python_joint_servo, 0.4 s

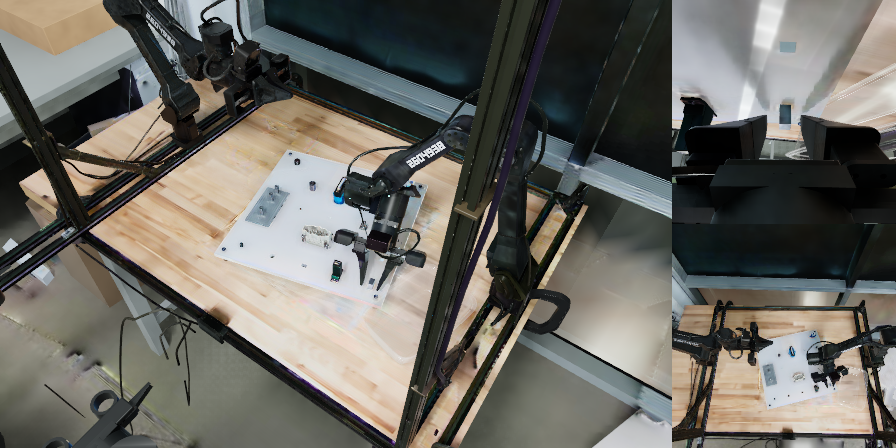R joints 4 103 51 -47 -42 -106, 242 131 47, -16 66 -73, -96 -26 -3, 30. Camera -58 674 903, 39 -55 -74, -81 -58 0
arm.servo_j([0.064, 1.806, 0.896, -0.815, -0.739, -1.846])
arm.gripper.move(0.030)

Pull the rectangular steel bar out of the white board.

arm.servo_j([0.066, 1.821, 0.894, -0.803, -0.741, -1.849])
